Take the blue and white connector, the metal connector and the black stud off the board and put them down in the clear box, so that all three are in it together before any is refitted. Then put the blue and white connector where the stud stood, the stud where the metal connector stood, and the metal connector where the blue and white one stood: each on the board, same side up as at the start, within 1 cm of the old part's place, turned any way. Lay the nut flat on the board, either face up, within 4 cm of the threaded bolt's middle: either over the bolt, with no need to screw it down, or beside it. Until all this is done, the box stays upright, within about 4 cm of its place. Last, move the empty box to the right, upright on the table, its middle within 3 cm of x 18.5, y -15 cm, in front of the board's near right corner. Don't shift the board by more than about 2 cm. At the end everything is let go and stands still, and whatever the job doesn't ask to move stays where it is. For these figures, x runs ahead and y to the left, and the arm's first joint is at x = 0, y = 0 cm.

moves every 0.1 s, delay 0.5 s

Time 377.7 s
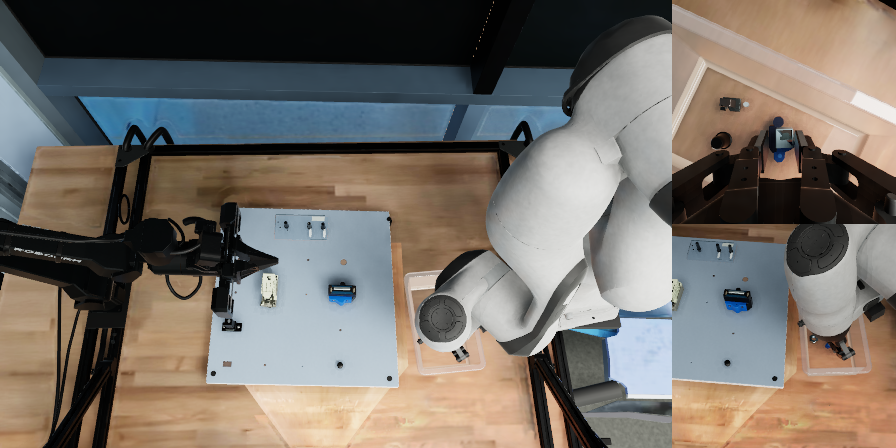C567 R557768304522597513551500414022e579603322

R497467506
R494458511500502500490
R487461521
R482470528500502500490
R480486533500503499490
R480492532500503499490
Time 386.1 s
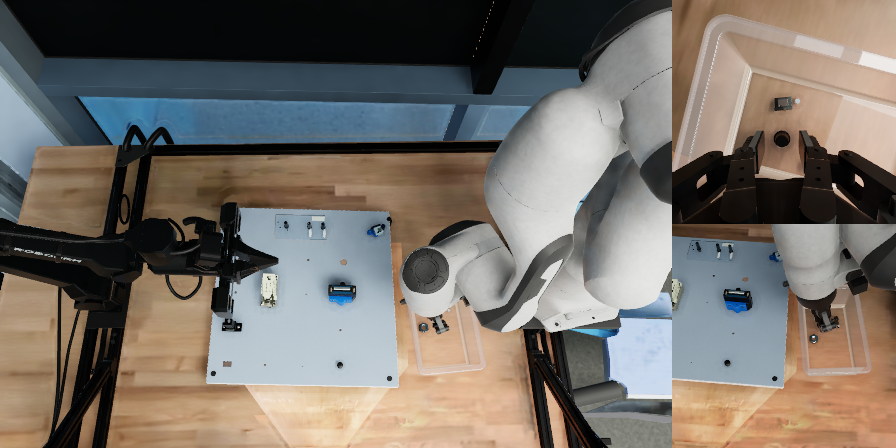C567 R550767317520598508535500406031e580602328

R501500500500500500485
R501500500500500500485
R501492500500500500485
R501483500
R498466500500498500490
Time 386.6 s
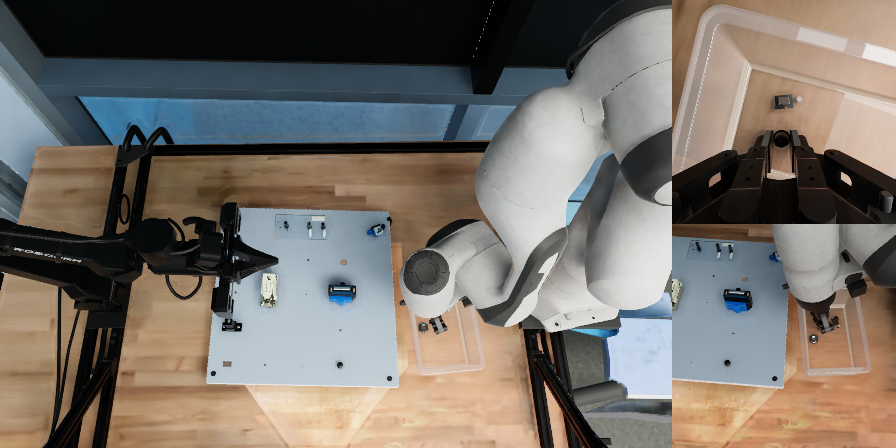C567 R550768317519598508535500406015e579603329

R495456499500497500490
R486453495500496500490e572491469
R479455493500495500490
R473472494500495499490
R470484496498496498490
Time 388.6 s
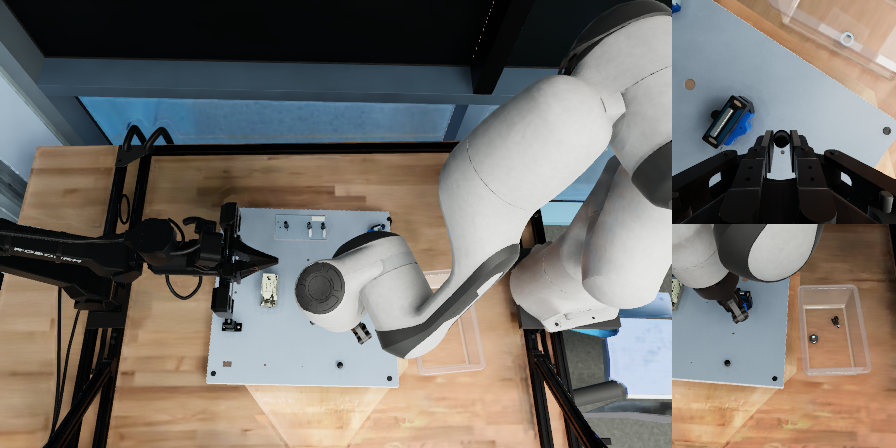C567 R505749307517598512557500418015e574605328

R485507499500498500490
R487508499
R487510498500498500490
R489508498
R491505499
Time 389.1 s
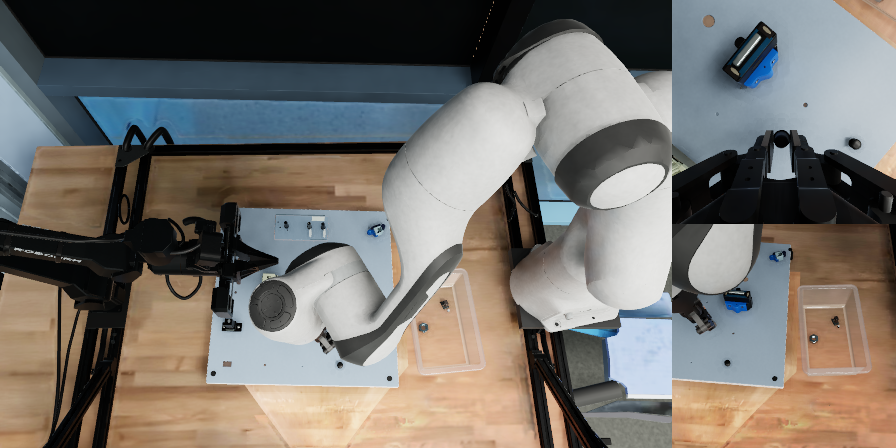C567 R490754304516598513563500422015e561613331

R494502500
R497504500
R499506500
R499508500
R498507501
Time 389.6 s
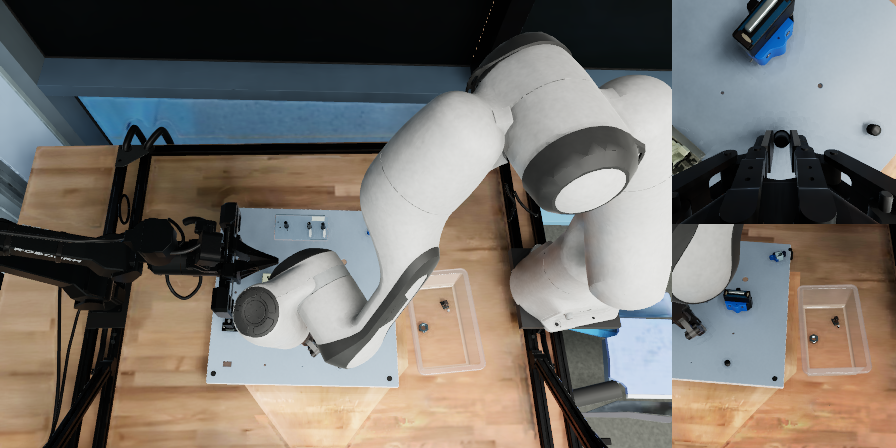C567 R485758303516598513564500424015e555617332

R498504501
R498501500
R498501500501499501515
R498501500501499501515
R499501500500500500515
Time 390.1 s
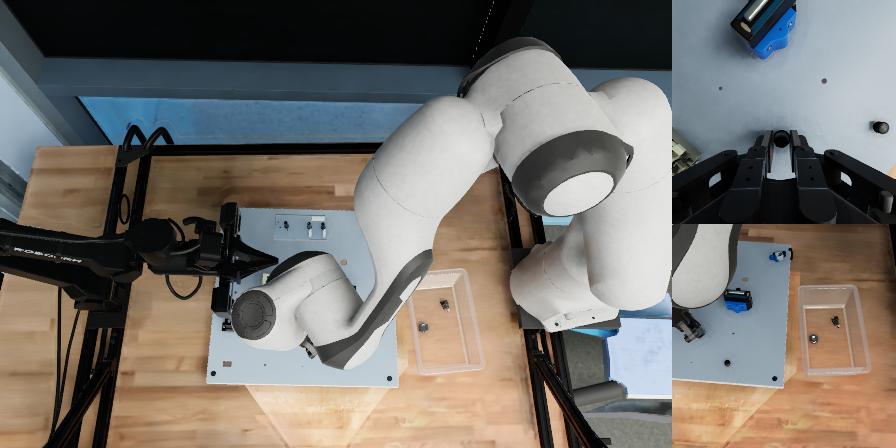C567 R485761303516598513564499424015e554619332

R500500501500500500507
hold
hold
hold
hold
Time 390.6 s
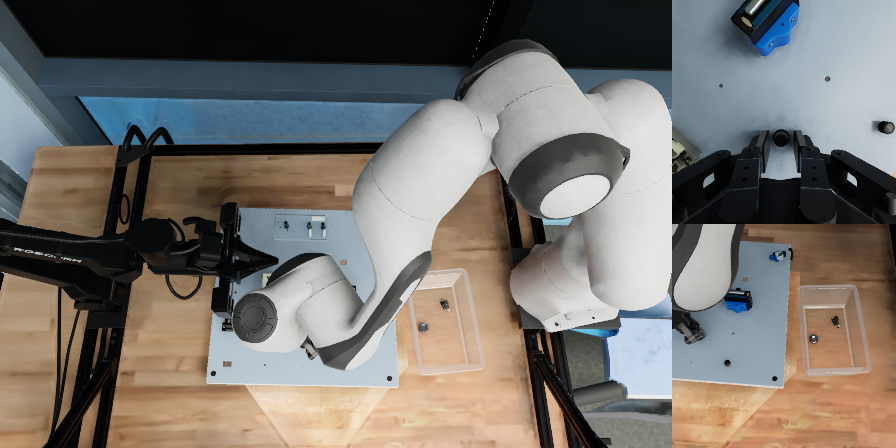C567 R484761303515598514565501424030e553619331

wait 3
R500489500
R500478500
R512465502500502498500
R525462505500503497500
R534474507500503497500
R535487507500503498500
R535499506500503498500
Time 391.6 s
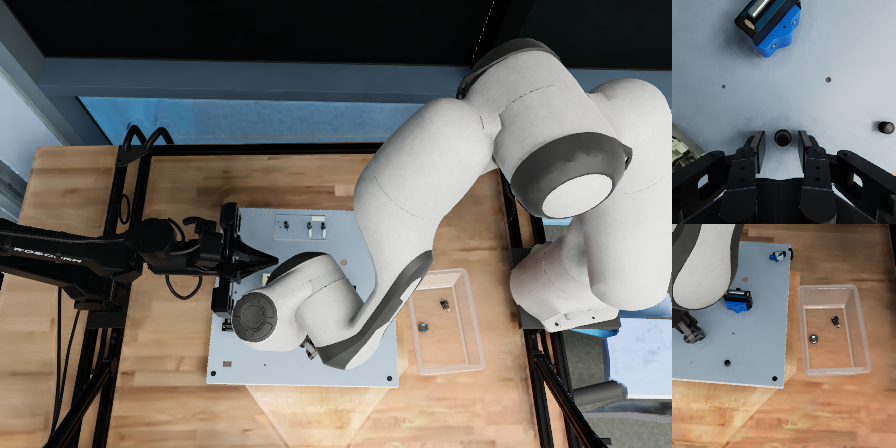C567 R484757303515598515565501424030e557617331

R534500507500503499500
R534499507500503499500
R535500506500502498500
R534502506500502498500
R534503507501503498500
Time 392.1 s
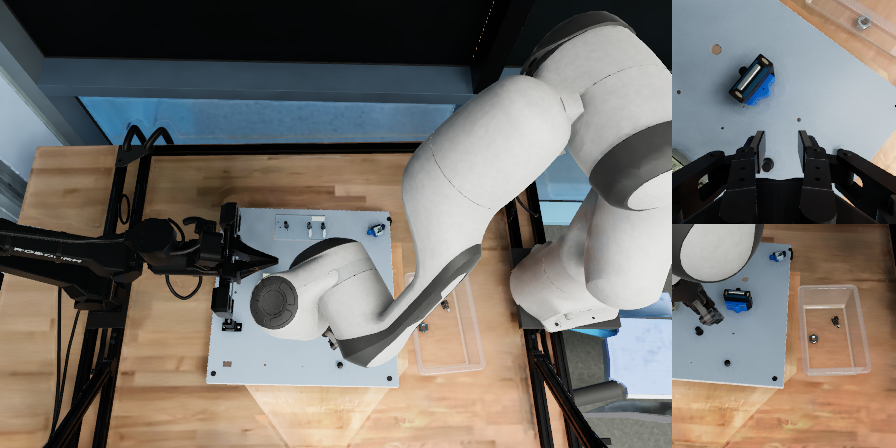C567 R499746306520597515561500421030e570607329

R534503507501503499500
R534503507500503499500
R534503506500503499500
R534503507500503498500
R533503506501502499500
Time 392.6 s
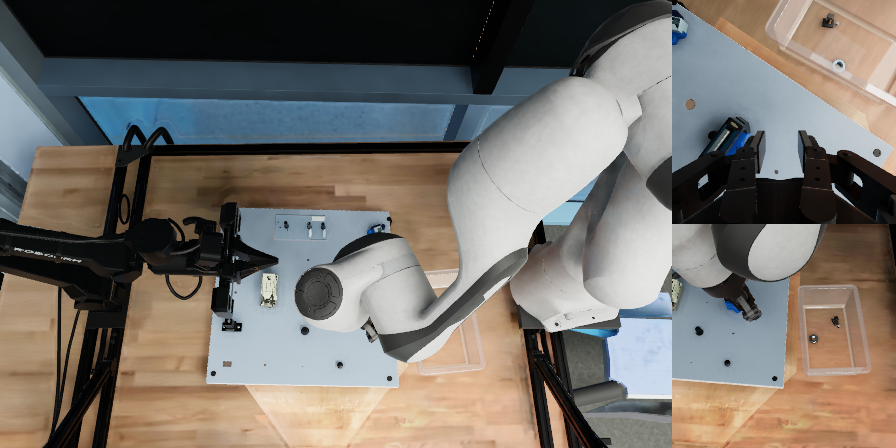C567 R517746310524596516557499418030e581602326

R533503507501502499500
R534503506501502499500
R534503505500503499500
R519502503
R516503503500501499500
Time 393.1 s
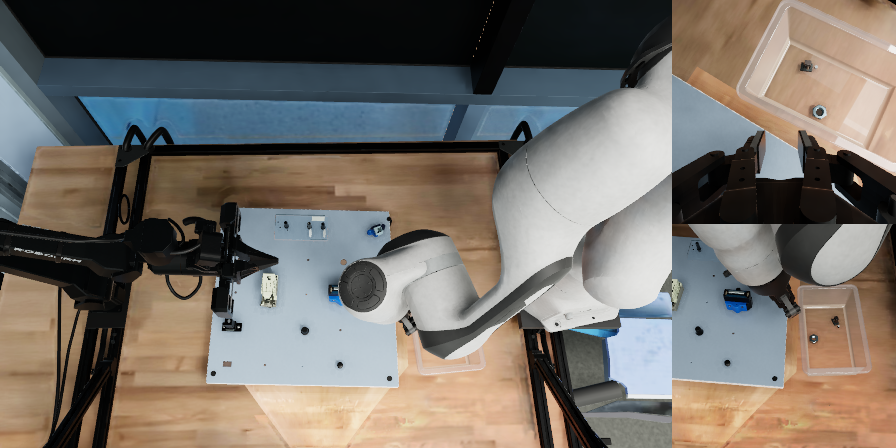C567 R535748314528594517552499415030e592599321

R516504502
R521505503500502499500
R512502501
R506504500
R504508499500501499500
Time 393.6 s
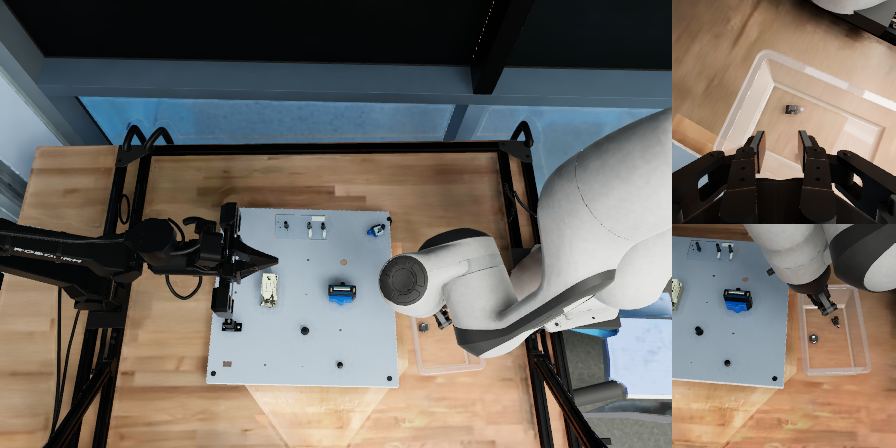C567 R549749317530594518550500413030e602597318

R505510500
R503509501
R502506501
R504507501
R503507500
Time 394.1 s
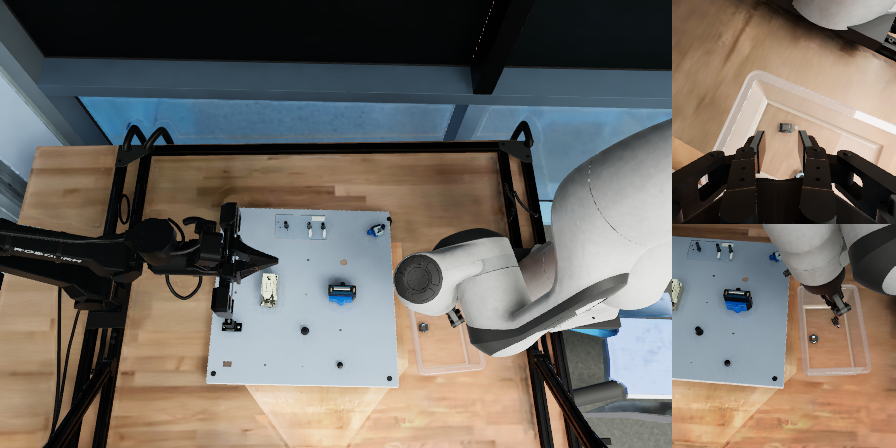C567 R556752318532593517547500412030e603597317

R502506500500501500500
R500503500
hold
hold
hold
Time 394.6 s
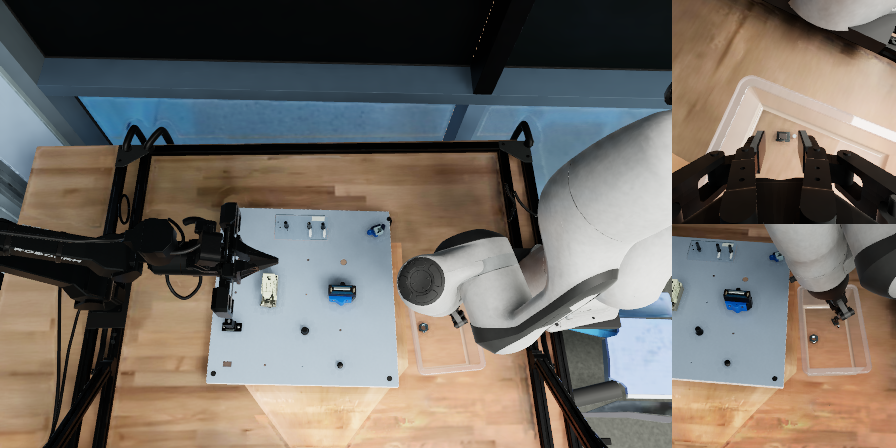C567 R558756319533593518547500412030e599598319

hold
hold
hold
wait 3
R500509500
R500515500500501500500
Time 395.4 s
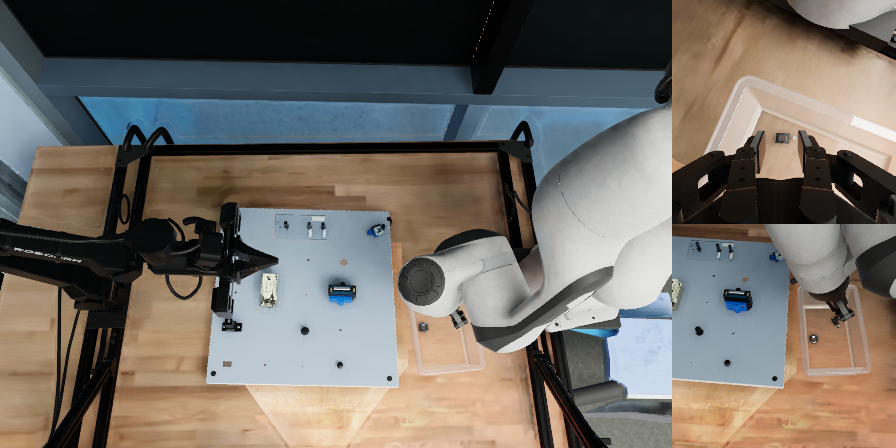C567 R558756319533593517546500411030e595598320

R500518499
R499513500500502500500
R499508501
R500507501
R499507501
R499507501
R500507501
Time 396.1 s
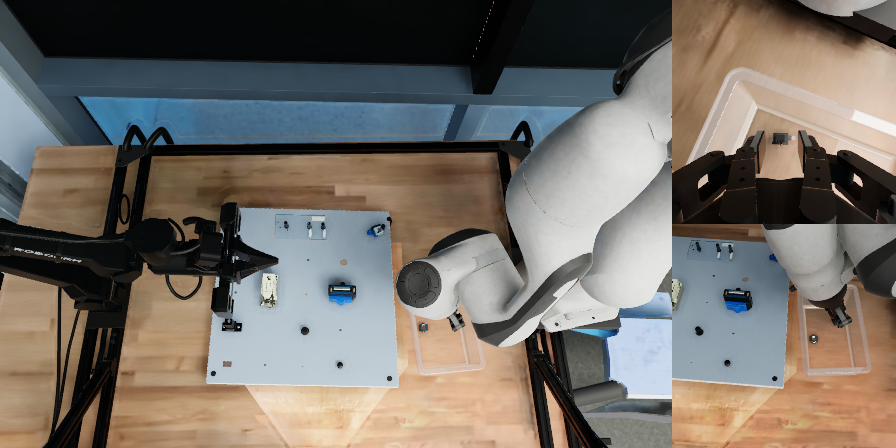C567 R558762319533593517545500411030e587600324

R500507501
R500504500500500500470
R500502500500500500470
R500500500500500500474
R500500501500500500483
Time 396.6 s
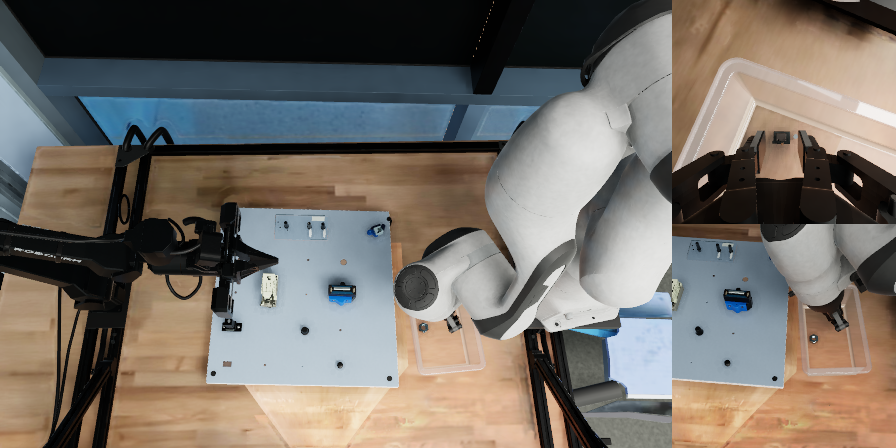C567 R558766319533593517544500410030e580602328

R500500501500500500490
R500500500500500500490
R500491500500500500490
R500482500
R497468497
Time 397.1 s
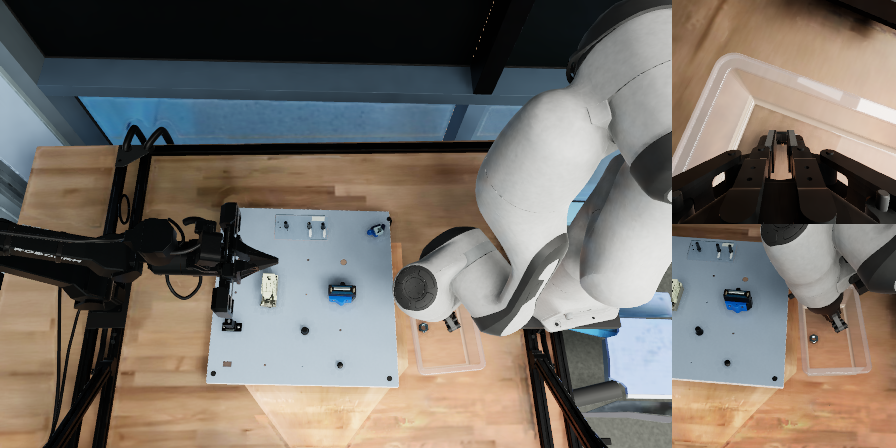C567 R558767319533593516544500410010e579602329

R494460493
R485464484
R478471478
R476484476
R477489479
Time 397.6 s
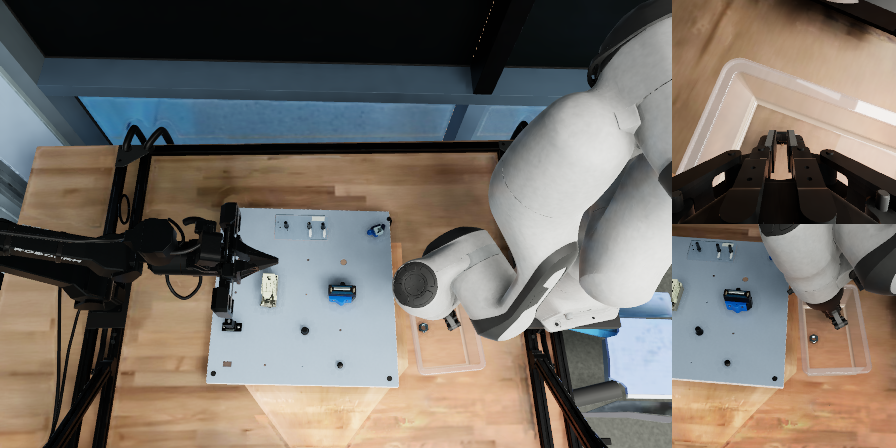C567 R557761319533593516544500410010e586600325

R479494479
R478495479
R477497479
R477497479
R477499479
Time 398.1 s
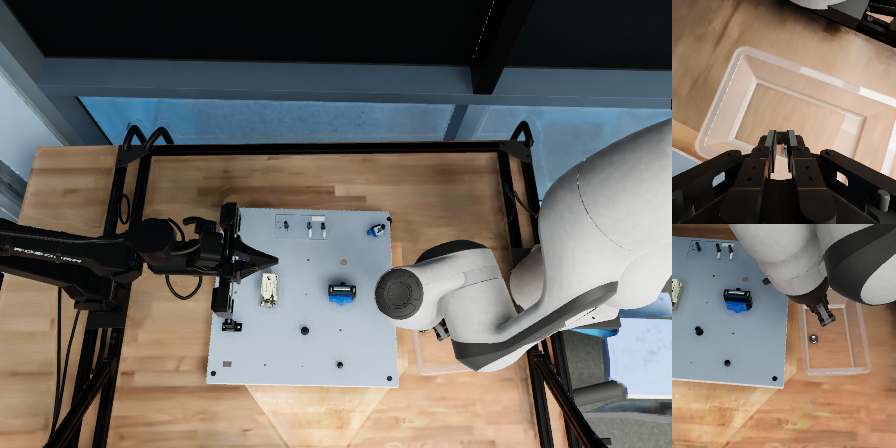C567 R545747308533593516544500410010e598598317

R476500479
R476503479
R477505479
R479510480
R481512483
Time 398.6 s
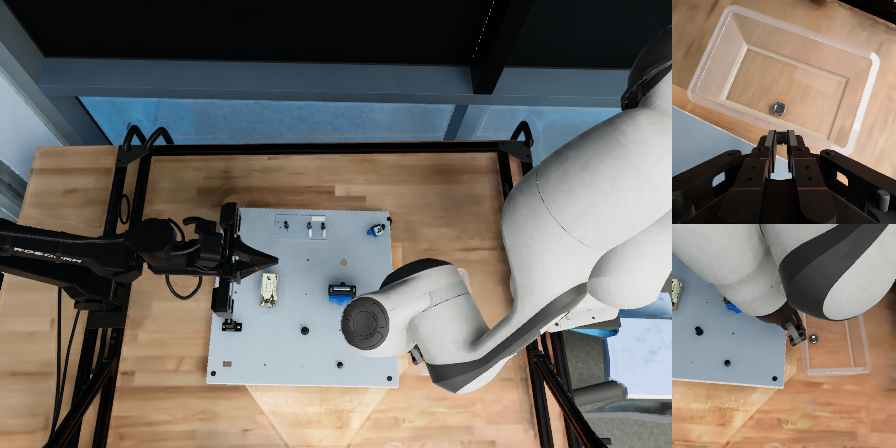C567 R534746298533593516544500410010e587600320

R488509490
R493510495
R496511497
R496514495
R496512496
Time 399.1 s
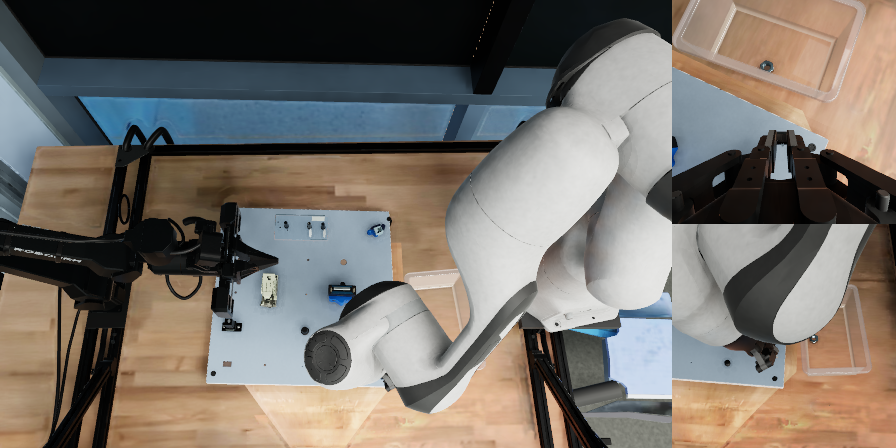C567 R522750288533593516544499410010e572606324

R496508498
R498504498
R499505499e498502494
R500506500e498502493
R501507499
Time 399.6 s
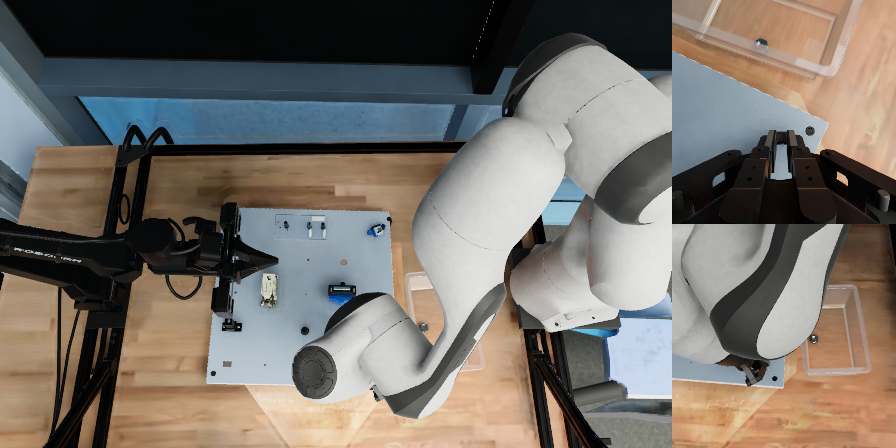C567 R520756286534593516544499410010e565610325

R501506498
R500504500
R499502500
R499501499500500500516
R499501499500500500516
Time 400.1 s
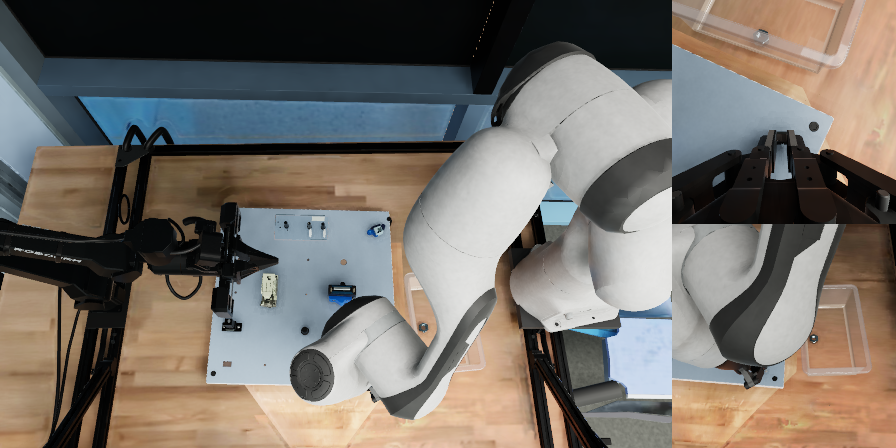C567 R520759286533593517545500410010e563612324

R500501499500500500516
R500501500500500500513
R500500500500500500505
hold
hold
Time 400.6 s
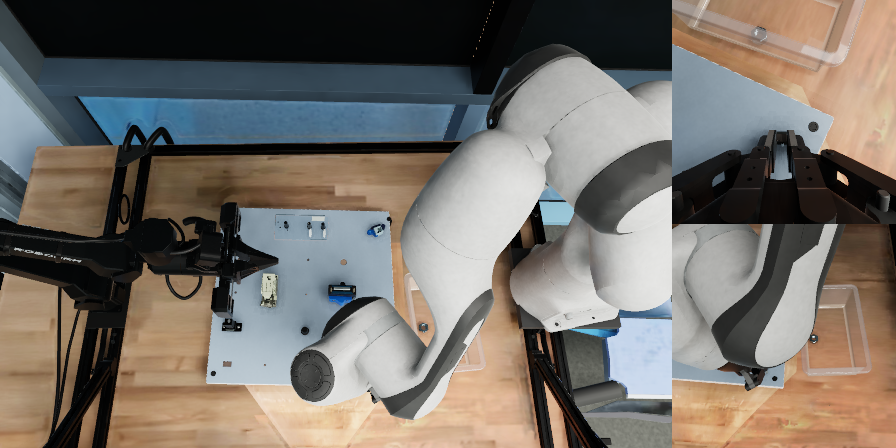C567 R520760286534593516544500410013e562612324

hold
R500488500
R500477500
R511472508499503502500
R522477516498507504500
R530489521497508505500
R527494519497508505500
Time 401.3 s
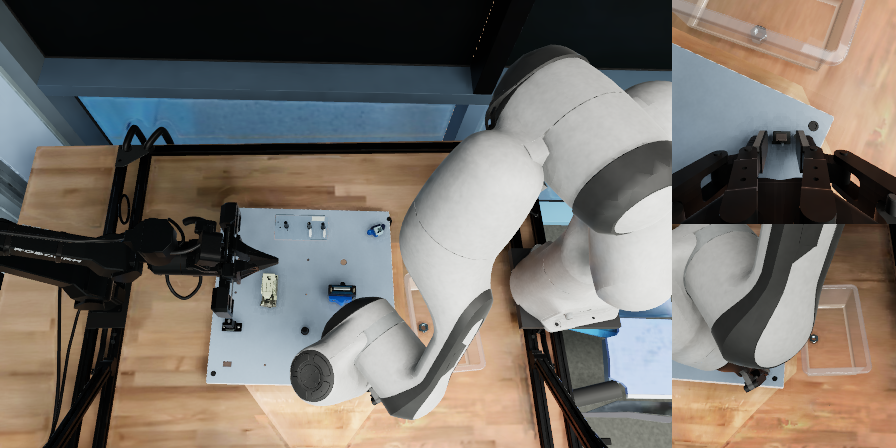C567 R520759286533593516544500410026e565611324

R525496516497508505500
R525496518497507504500
R525495519497507504500
R525495518497507504500
R525496518496507504506
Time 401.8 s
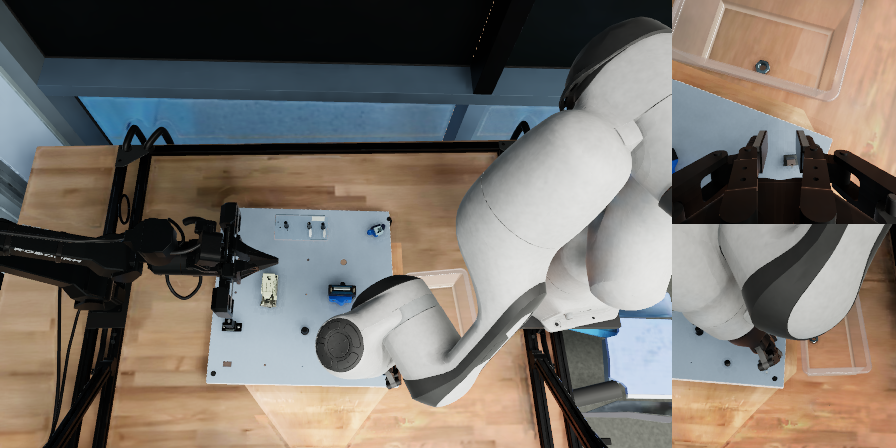C567 R528749292529595511534500406026e582602322

R526497519496507504506
R520506515497507504500
R515513511498506503500
R510516506498504502500
R505509503498502501500
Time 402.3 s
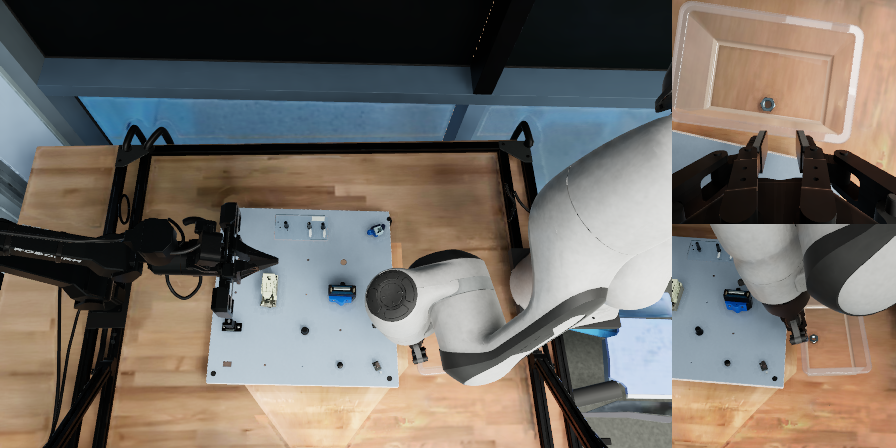C567 R541747302523597503521498402029e599598317

R502507501499502501500
R501509500
R501511500499502501500
R500510501
R500508501499501501500
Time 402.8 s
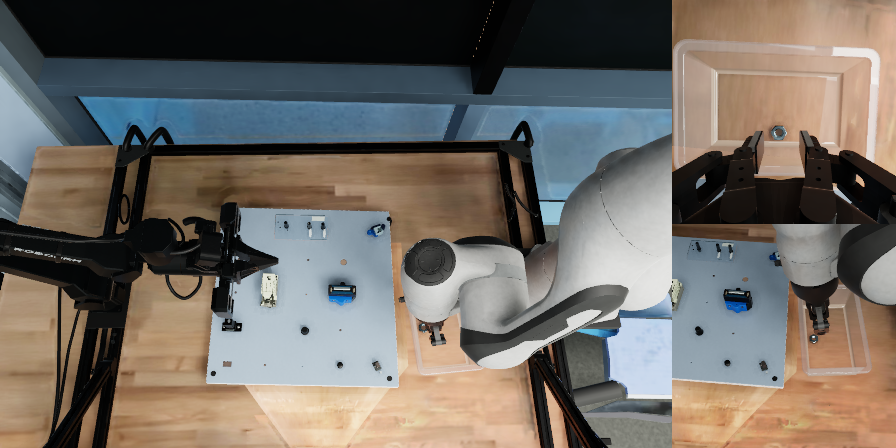C567 R548752307518598497513495401033e605597316

R501508501
R501508501499502501500
R500505501
R500503501
hold
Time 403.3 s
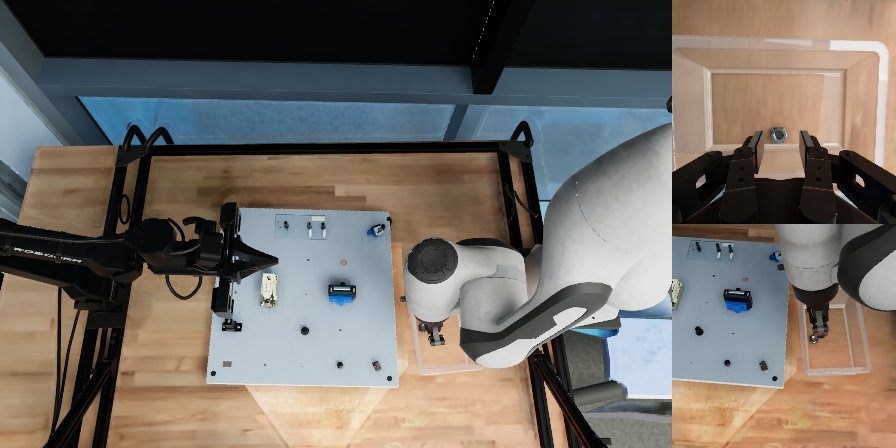C567 R548756307517598496511494401033e600598318

hold
hold
R501509501
R501515501
R501518500
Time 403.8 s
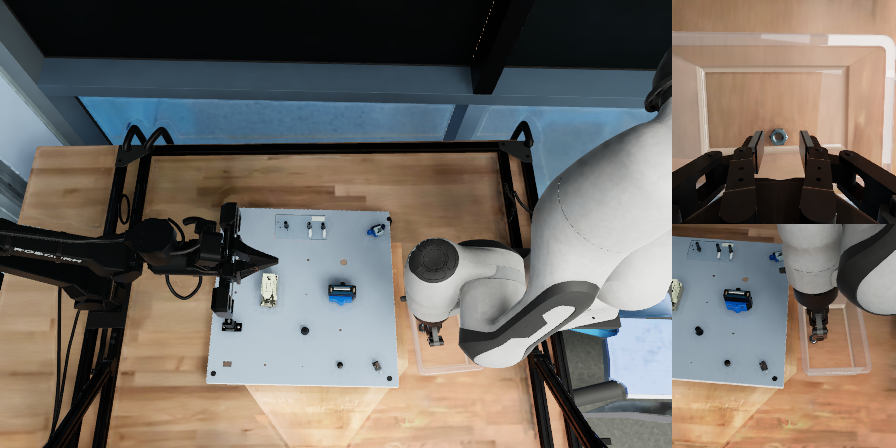C567 R548758307516599494509493401033e594599319

R499513500
R499508500
R500507500
R500507500
R500507499
R499508499
R499507499
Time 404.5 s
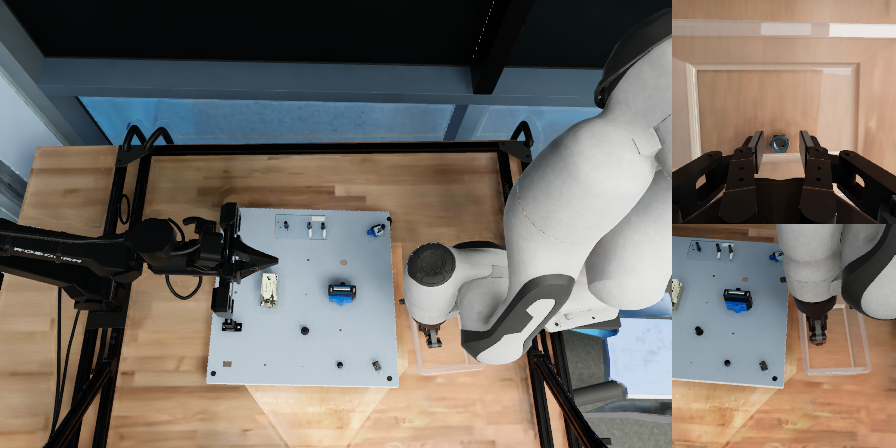C567 R548764307516599494509493401033e584601323

R500505500500500500467
R500501500500500500467
R500500500501500500471
R501500499500500499479
R501500500500500499479
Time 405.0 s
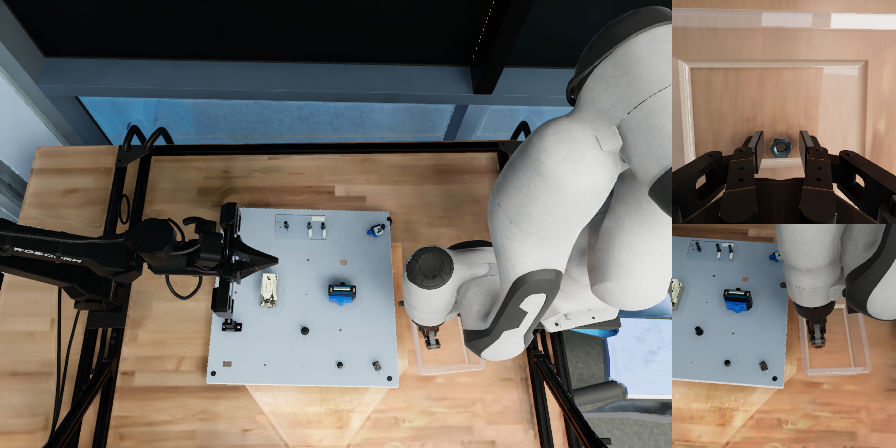C567 R548768307516599494509493401033e578603324

R500500500500500500479
hold
hold
hold
hold
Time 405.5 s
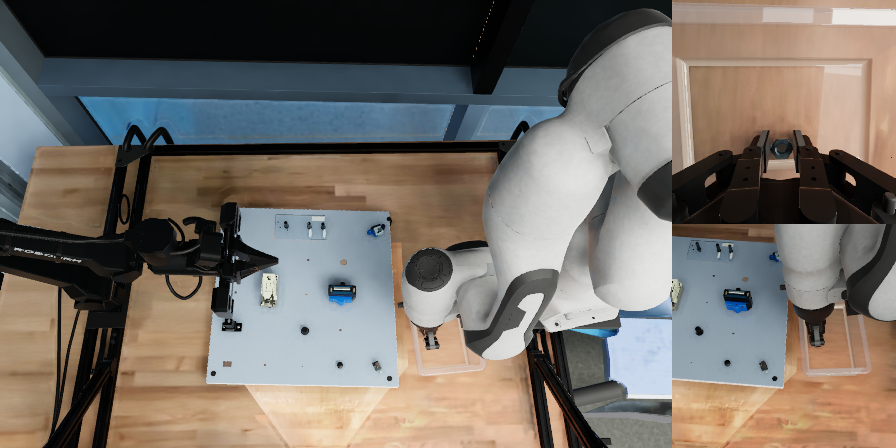C567 R548768307516598495509493401021e577604325

hold
R501492501
R501483501
R498465500500499500490
R497454497500498500490
R491450492500497500490
R485453489500496499490
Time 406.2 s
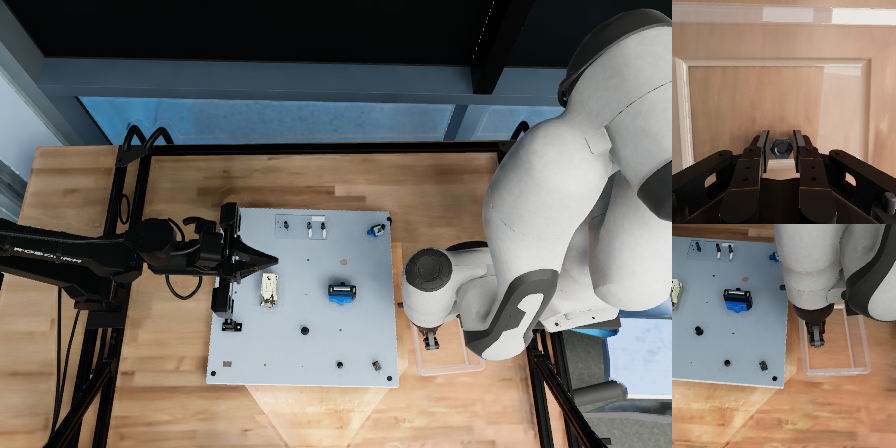C567 R548768307516599495509493401021e583602322

R477469486499496499490
R472481485499497499490
R470496484500497499490
R469503483500497499490
R468508483500497500490
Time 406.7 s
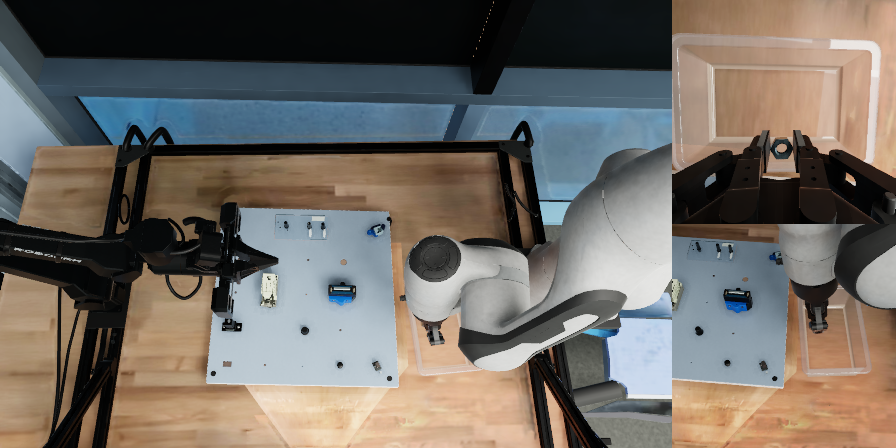C567 R545747305516599496513494401021e606598314

R469511483500497500490
R470513483500497500490
R469513483500497500490
R472515485500497500490
R475514487
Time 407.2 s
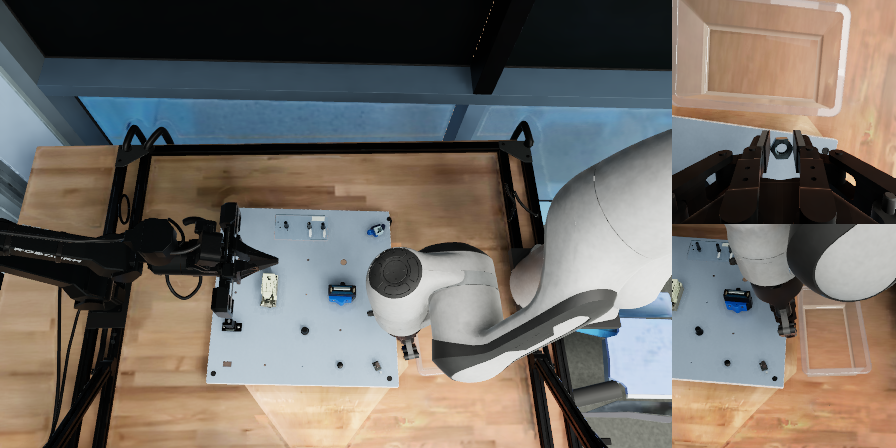C567 R528745296517599496519493402021e597599318

R483510490500498500490
R488510493
R492511495
R493513495500499500490
R493511496
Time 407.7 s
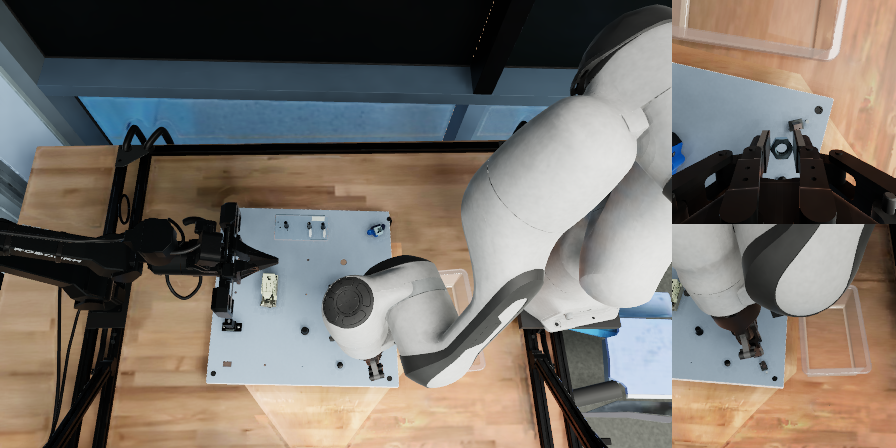C567 R515752289517598497524492403021e577604326

R494506497
R496503497e497502493
R498504498e497502493
R499505498
R499506498
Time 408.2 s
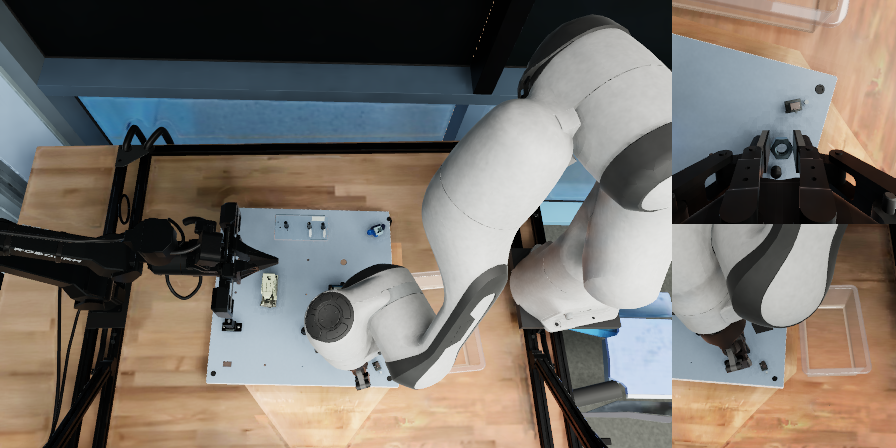C567 R512757288518598497525492404021e568608328

R499507499
R498504498
R498500498
R499500498500499500514
R499500499500499500512
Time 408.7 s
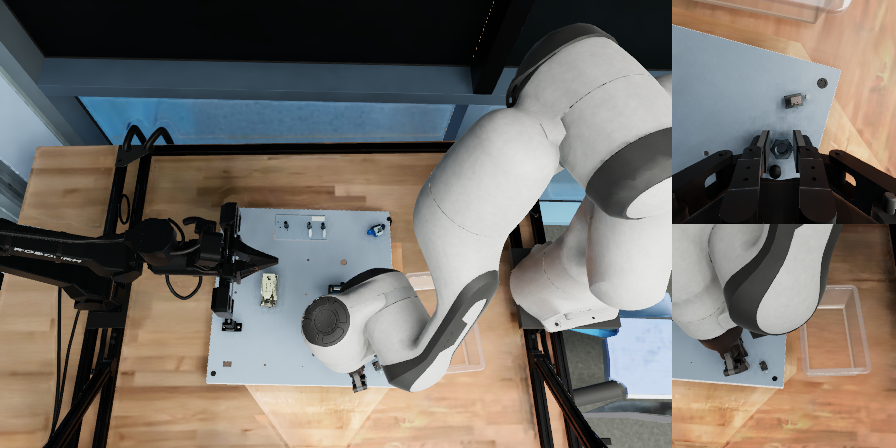C567 R511760287518598497525493404021e566609327

R499500499500499500512e501499494
R499500499500500500505e501499494
hold
hold
hold
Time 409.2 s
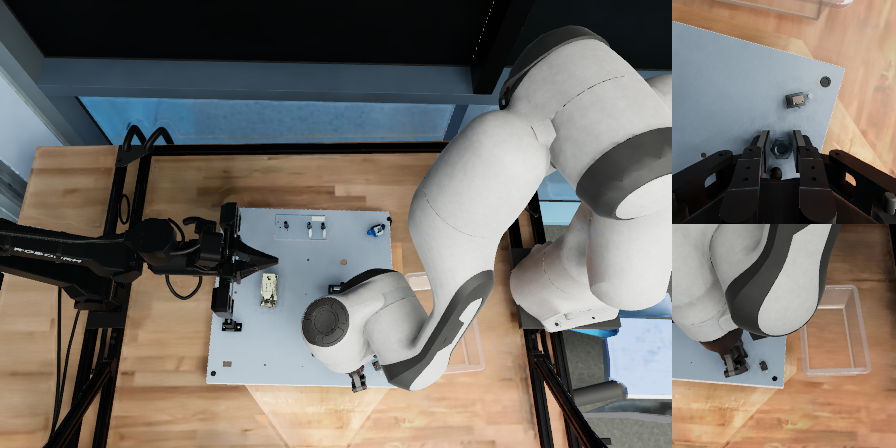C567 R511761287517598497526493404030e564610327

hold
hold
hold
hold
hold
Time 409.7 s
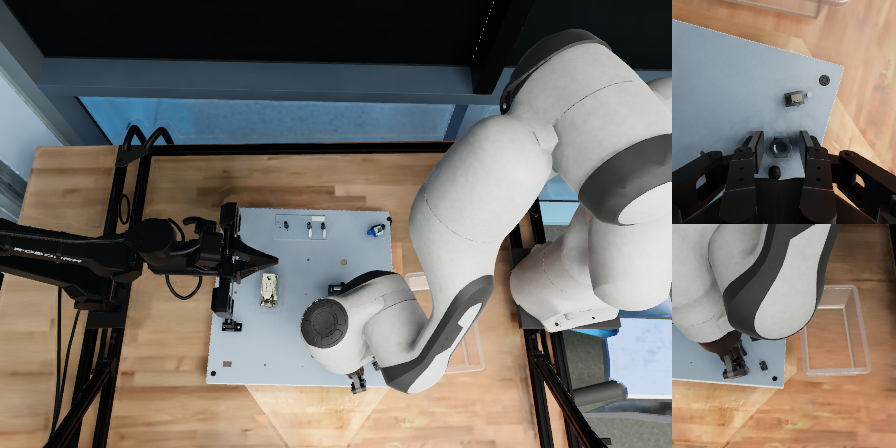C567 R510761287517598497526493404032e565610326

R500489500
R500478500
R506475504500492501500
R512483508498484501500
R516493510497481501500
R514495511497482501500
R513494510498482501500
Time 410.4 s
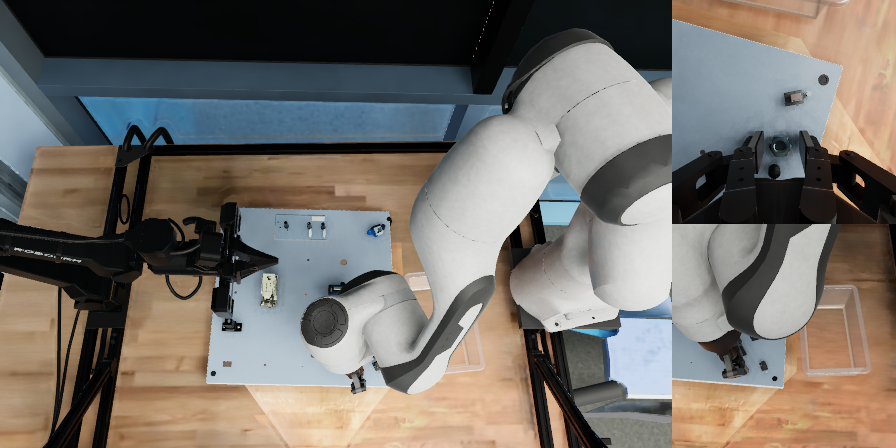C567 R510757287517598497526493404032e567609326

R515495509497482501500
R515496511497482501500
R515497512497481501500
R515497511498481502500
R514497510498482502500
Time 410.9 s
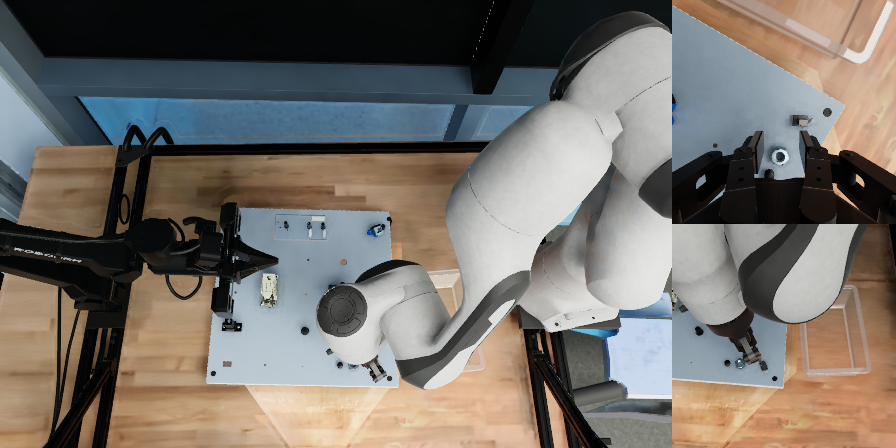C567 R517752291516599499556490418032e577603325

R515497511498482501500
R515497510497481501500
R515497510497481501500
R516498511498482501500
R515498511499482501500
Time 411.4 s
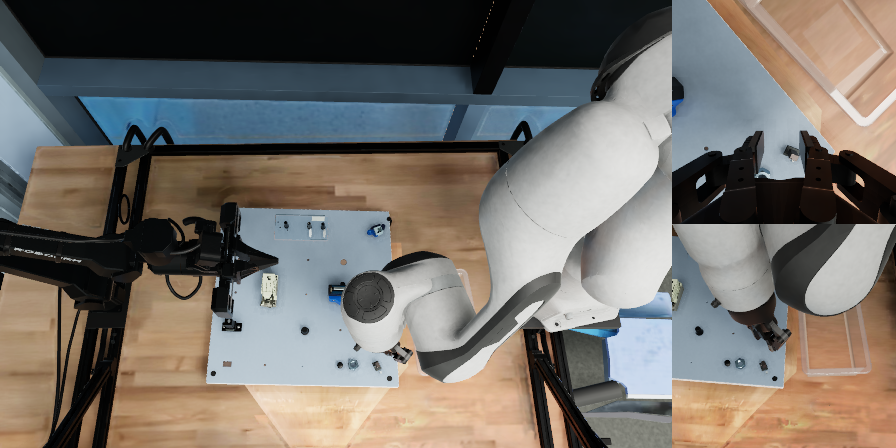C567 R525750297513599500583489445032e587600322

R514497510498482501500
R509498506499489501500
R508498505499491500500
R507499505499489500500
R509498508499489500500
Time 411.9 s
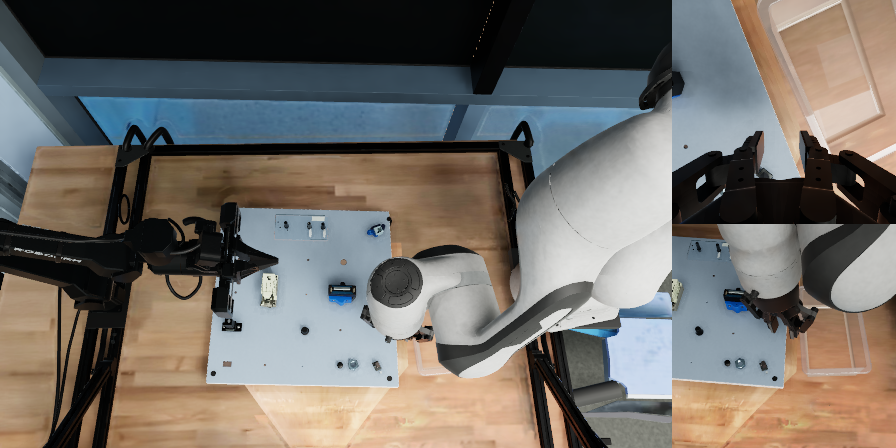C567 R532750301512599500596488474032e596598318

R506498505499493501500
R505499502500494501500
R505499503499493500500
R507499505500492500500
R507498505499492500500
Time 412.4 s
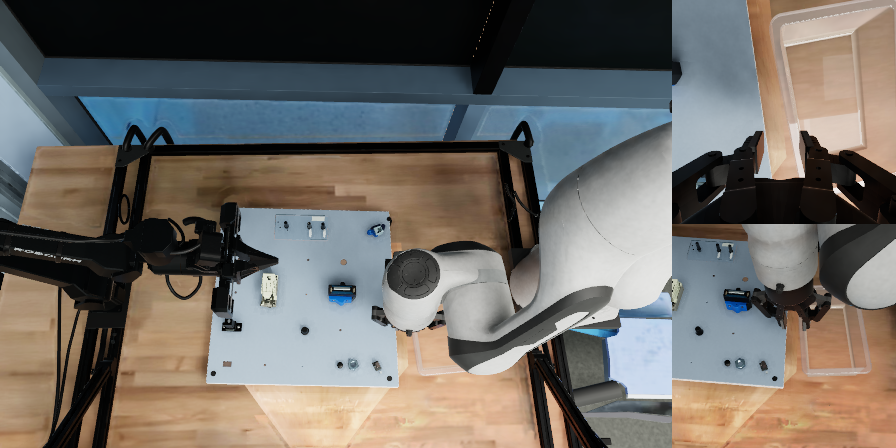C567 R536749305511599501599489496032e602598316

R506499503500494500500
R503499502
hold
hold
hold
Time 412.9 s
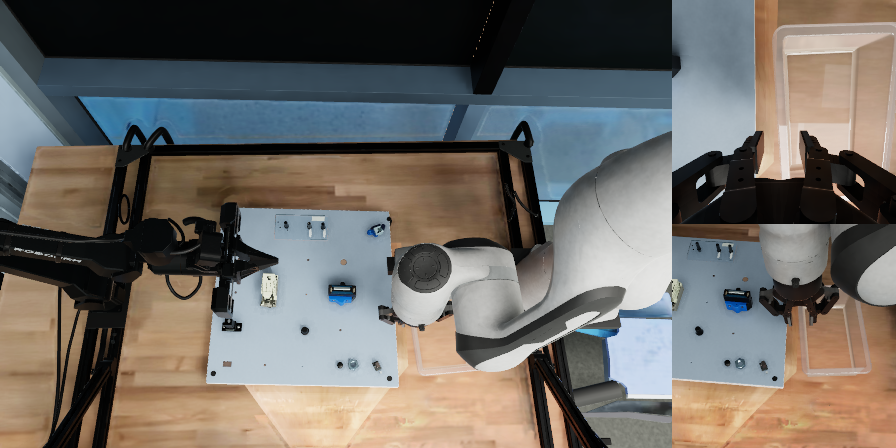C567 R539748306510599501599490509032e605597316

R500509500
R500517500
R499521500
R499517500
R498511499
R499506498
R499506500
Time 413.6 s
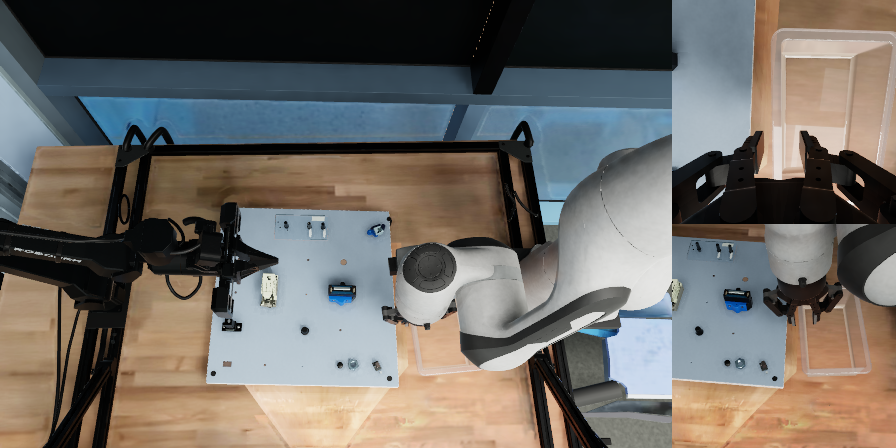C567 R540751306511599501599489511032e604598316

R499506500
R500509499
R499509499
R499507500
R499504500500500500467
